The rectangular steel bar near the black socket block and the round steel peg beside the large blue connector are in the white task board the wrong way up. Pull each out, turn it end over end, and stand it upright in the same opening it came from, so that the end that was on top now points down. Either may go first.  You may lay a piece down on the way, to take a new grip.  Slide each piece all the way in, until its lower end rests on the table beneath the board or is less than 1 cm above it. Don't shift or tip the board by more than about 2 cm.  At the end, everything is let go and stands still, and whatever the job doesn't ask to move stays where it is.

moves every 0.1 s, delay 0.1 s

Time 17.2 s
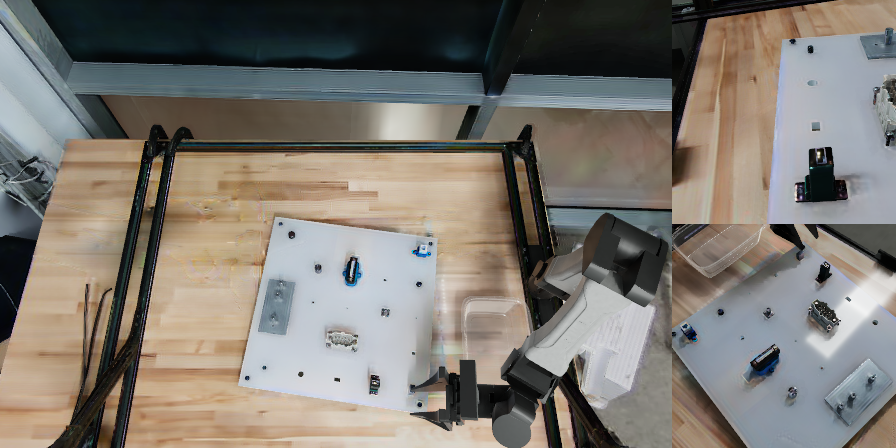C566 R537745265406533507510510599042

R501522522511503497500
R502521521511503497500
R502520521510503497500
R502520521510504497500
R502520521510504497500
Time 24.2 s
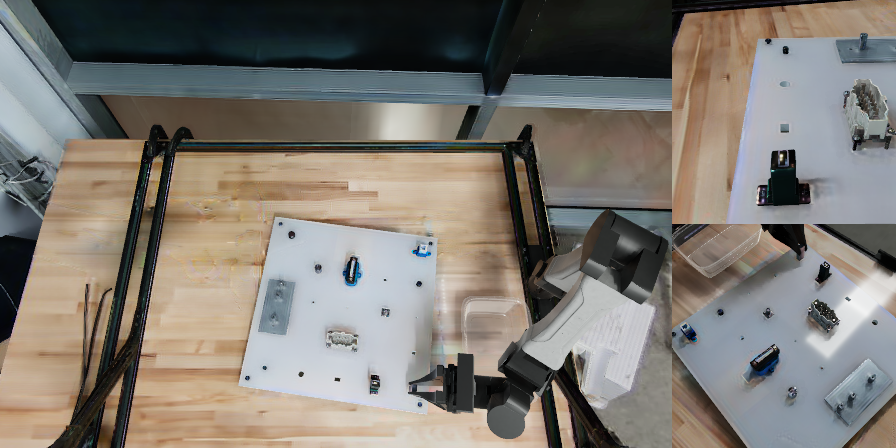C566 R537745271406533511512502599013

R499479499501497502490
R498481499501498503490
R498484499500499503490
R498486499
R497486500
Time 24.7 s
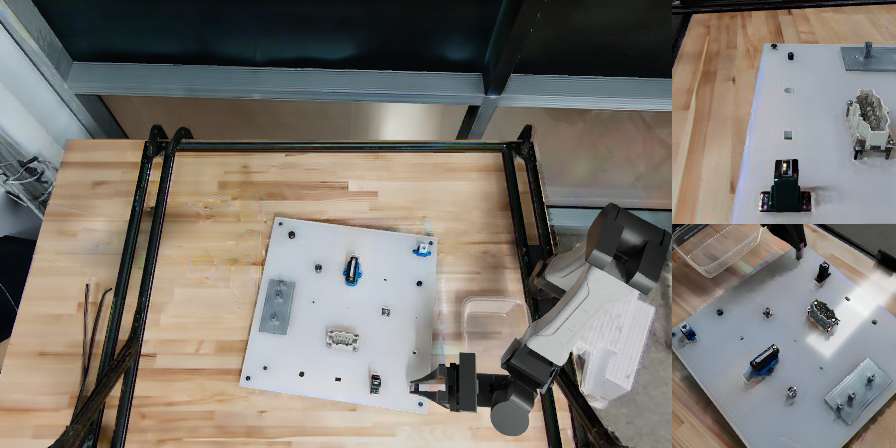C566 R537743271406534509510501600013

R497486500
R498486500
R498488499
R498492500
R498496500
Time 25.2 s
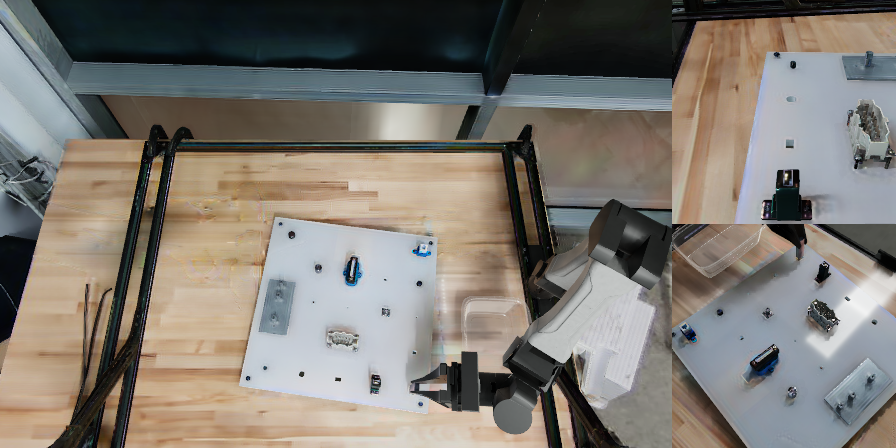C566 R537740271406532508509501600013

R498496499
R499496499
R499497499
R498497499
R499497498
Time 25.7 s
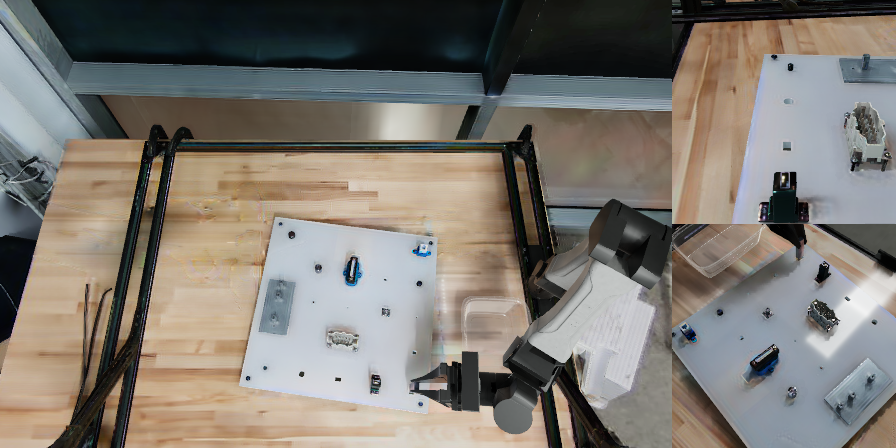C566 R537740272406532509509500600013

R499498498
R499498498
R499498498
R499498498
R499498498
R499498499
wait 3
R500495503501494494490
R501490508501488488490
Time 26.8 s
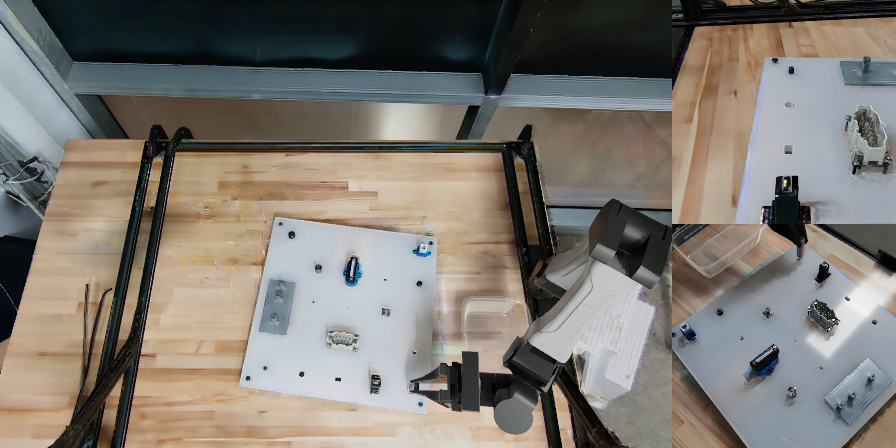C566 R537739272406532509509500600013

R501490508500483484490
R500493504499479482490
R503502500501476480490
R505509500503474478490
R506509499503473479490
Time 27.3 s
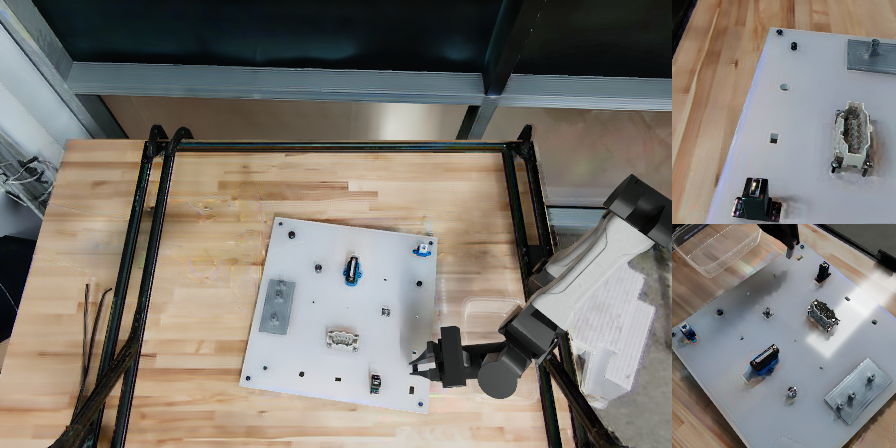C566 R536735280414551497495498600013

R506507499502473479490
R507505499503473480490
R506504499503473481490
R506506499504473481490
R505510501506473481490
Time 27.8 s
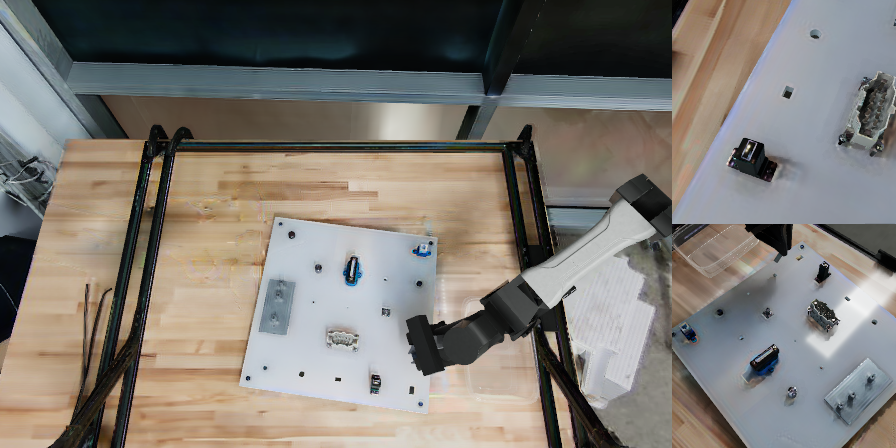C566 R537735285435573480469498595013

R506515503508473480490
R506515504508474481490
R504514505509474482490
R503513506509475483490
R502513508510475484490
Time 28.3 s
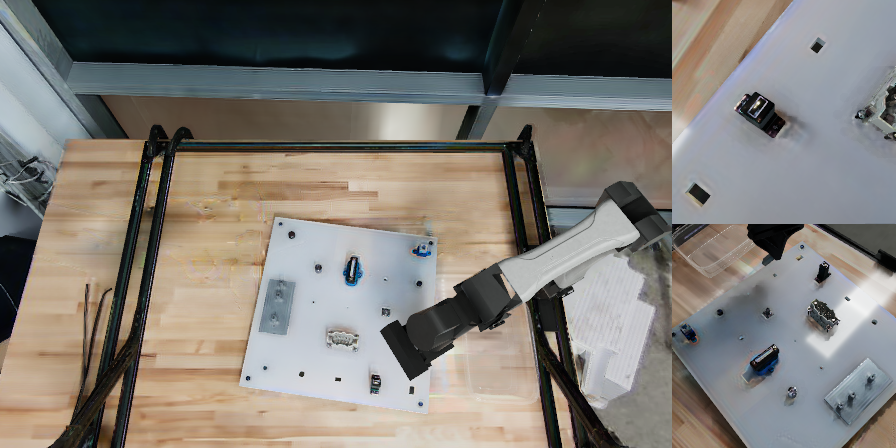C566 R539736289459588477447498585013

R501513509511476484490
R500513510512476485490
R499513511512476485490
R500514513513477486490
R499514514514477487490
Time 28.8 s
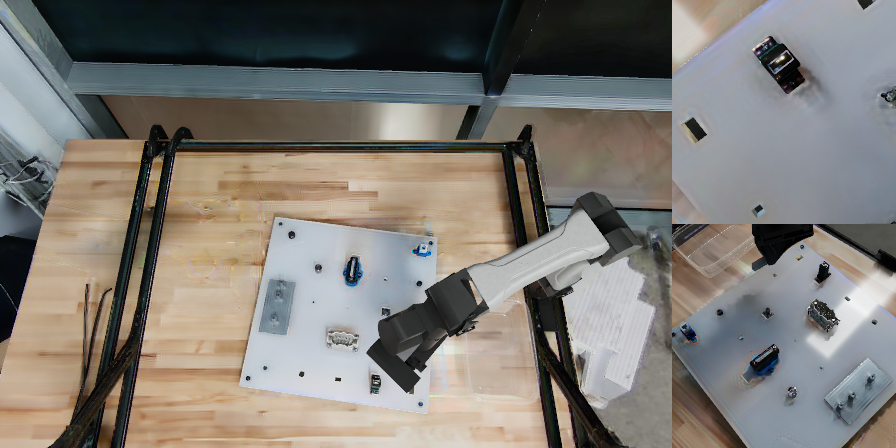C566 R540736294483597485426498567013

R499514516516478488490
R498514517517478488490
R498515518519478489490
R498515518519478490490
R499517516520477491490
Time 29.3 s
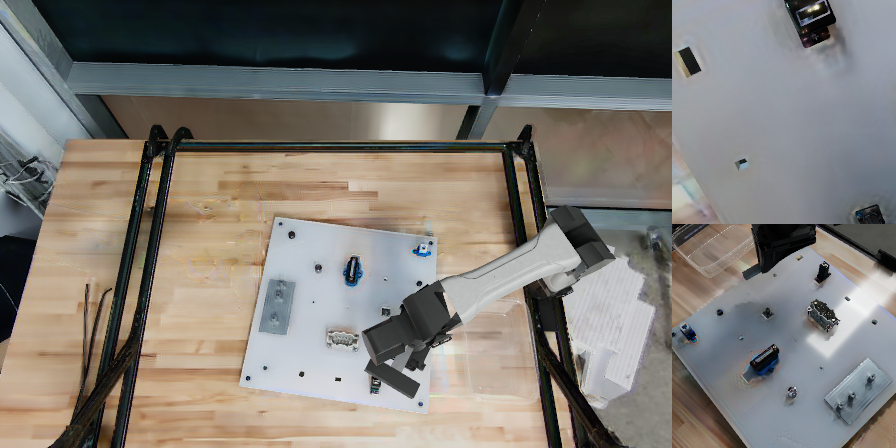C566 R539737300499600501412499548013

R500519516521477491490
R500525512520478492490
R500529510519481493490
R503528509516485493490
R506529509513488492490
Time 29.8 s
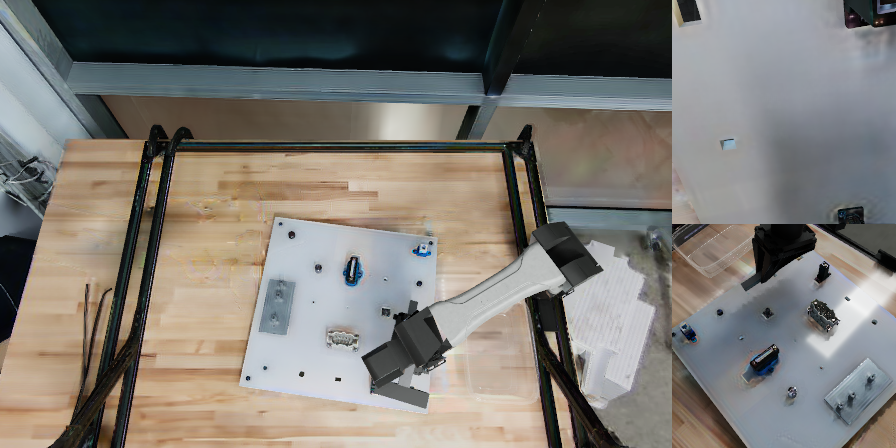C566 R538741303501598521403495525013

R509529509511491492490
R509528508510492492490
R511527507509493492490
R511525507508494491490
R512525507507496491490
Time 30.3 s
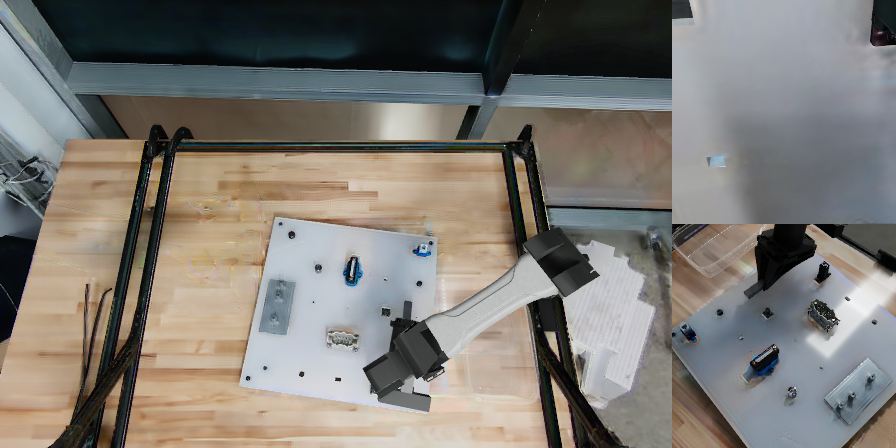C566 R537745304499596528402494517013

R512526506507497492490
R512527506506497492490
R513524506506497492490
R513521506506497492490
R513519506505497492490
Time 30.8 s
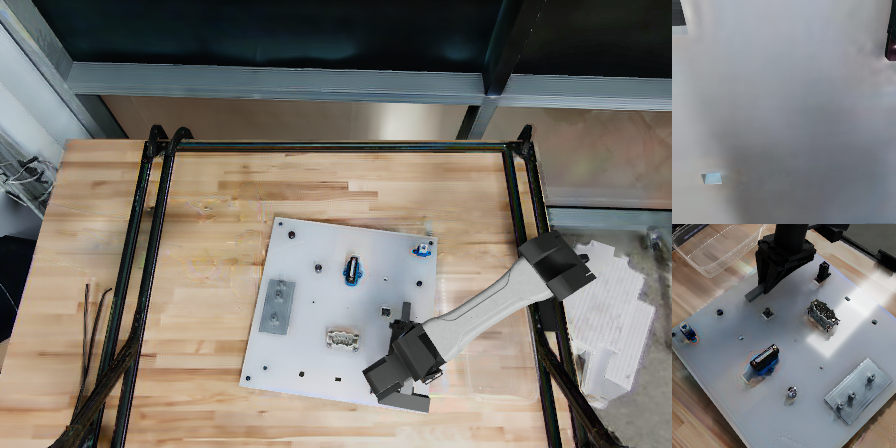C566 R537747304499595530401494516013

R512519506505497492490
R512519506505497492490
R512519505505498492490
R511516504504498493490
R507509502503499496490
R502503501
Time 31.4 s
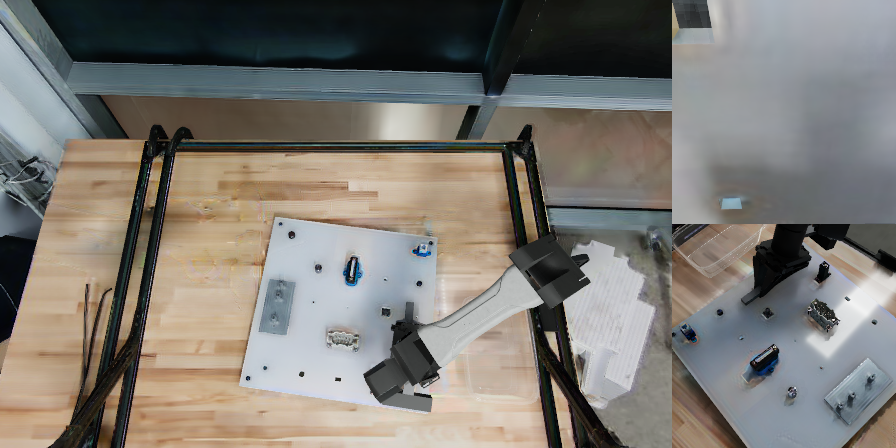C566 R539751305504594534401499514013

hold
R500500500500500500529
R500500501500500500529
R500501500500500500526
hold
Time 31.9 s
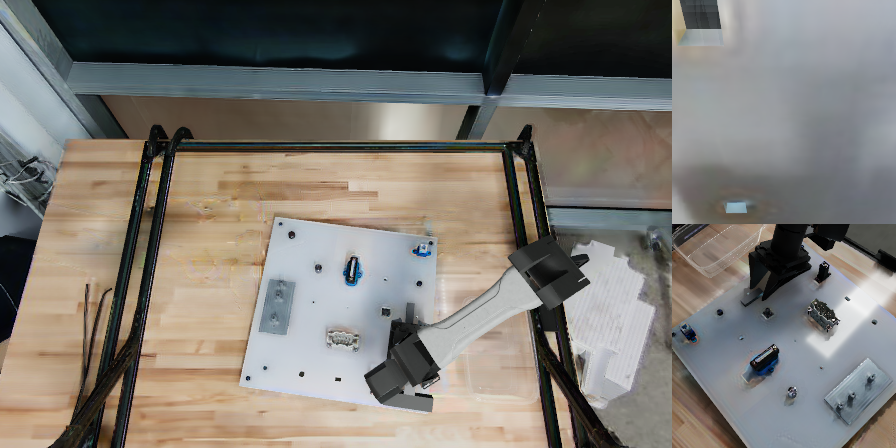C566 R540752305504594534401500513043

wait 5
R500498500
R500495500
R499491499
R498487499
R497483500493500501500
R494480500487500503500
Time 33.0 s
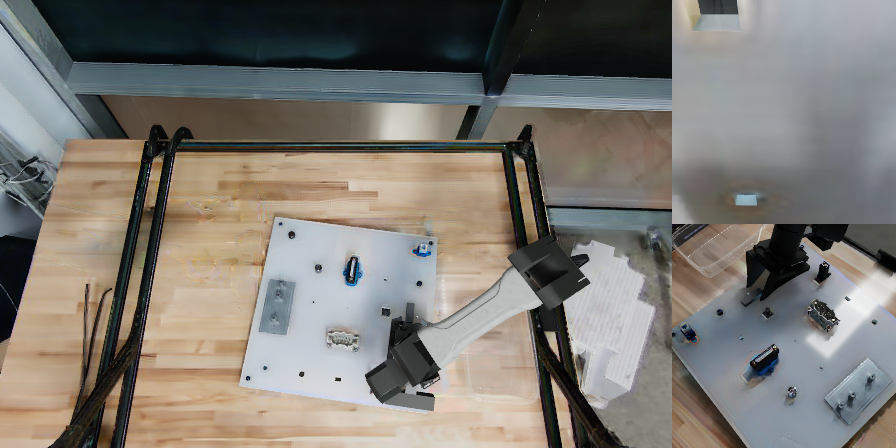C566 R541751306506593535401502513042

R495477501480500504500
R497473505475501505500
R499474505474501504500
R501478504473499503500
R502485499480521504500
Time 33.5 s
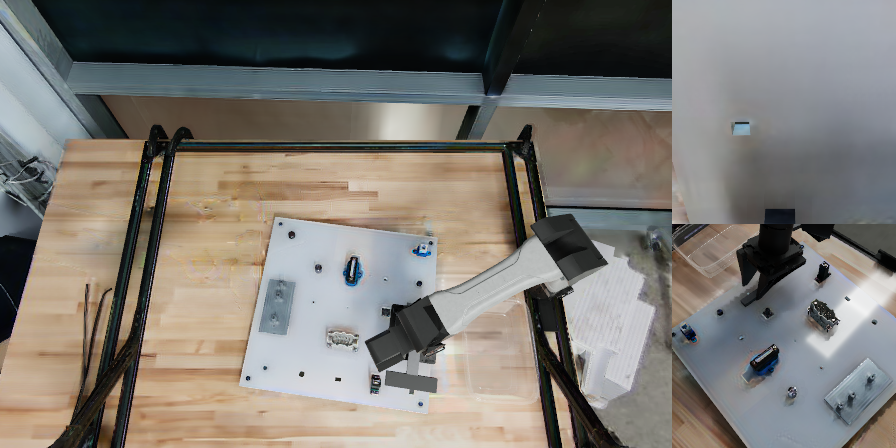C566 R540746309503599516401501514042

R502488496487543504500
R501490493492562504500
R497489492495572505500
R497491493496577504500
R498493494497580503500
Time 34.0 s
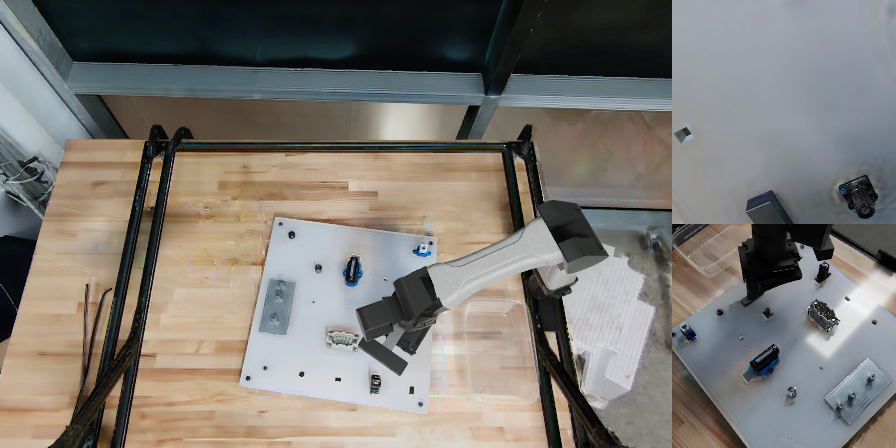C566 R541744310502600504423500564042

R497492493498581503500
R496492492498582503500
R494491492498581503500
R493491492498582503500
R495491493498582503500
